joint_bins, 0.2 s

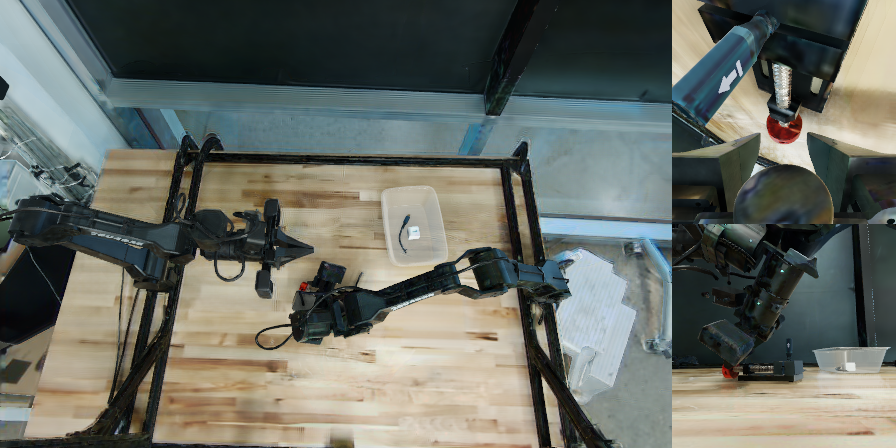R joints 14 138 103 -27 38 14, 554 26 41, 50 -51 -70, 30 86 -41, 42. Camera 471 300 1057, 2 -41 -91, -100 -3 -1

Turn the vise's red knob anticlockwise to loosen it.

126 131 130 131 127 125 141
